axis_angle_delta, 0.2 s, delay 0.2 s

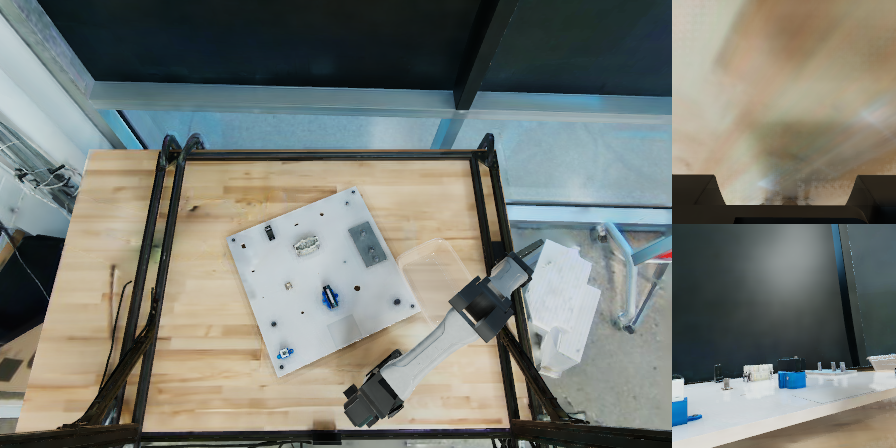R 257 210 14, -28 -21 -94, 61 -79 0, 34. Camera 451 304 1059, -1 -40 -92, -100 0 1

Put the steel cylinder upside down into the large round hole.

position: 0.5 -0.4 1.3; rotation: -0.80 0.37 0.48 1.0; gripper: 3.4
